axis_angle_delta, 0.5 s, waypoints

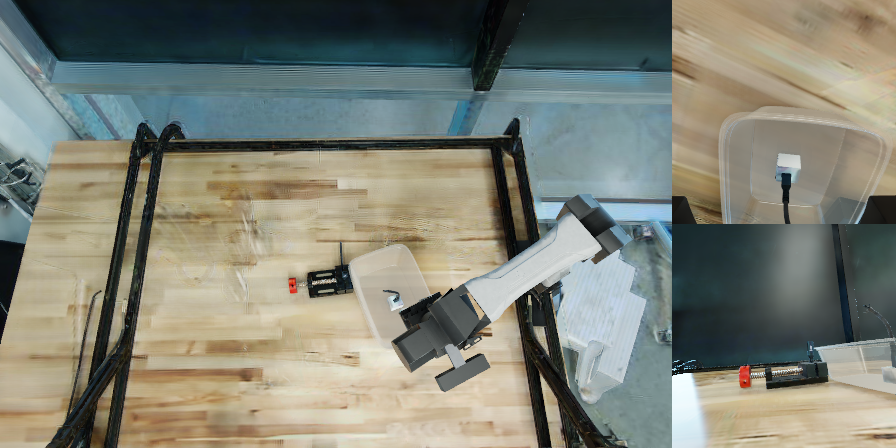R 285 81 125, 6 -19 -98, 90 43 -3, 36. Camera 440 313 1065, 0 -40 -92, -100 1 0

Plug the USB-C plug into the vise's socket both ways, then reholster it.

position: 0.1 0.1 0.4; rotation: 0.50 -0.85 -0.17 0.9; gripper: 3.6
